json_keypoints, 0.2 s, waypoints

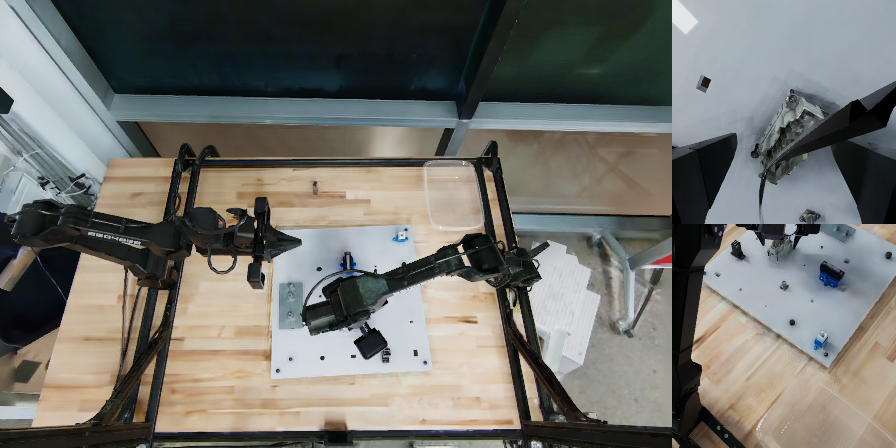R 422 130 58, -2 0 -100, 54 -84 -1, 70. Camera 466 316 1010, 0 -43 -90, -100 0 0
{"arm": {"points": [424.7, 129.8, 177.8, 397.6, 167.7, 58.4, 446.2, 91.8, 57.3]}}

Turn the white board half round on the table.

{"arm": {"points": [424.4, 129.5, 160.6, 397.1, 168.4, 41.2, 446.6, 91.1, 40.0]}}
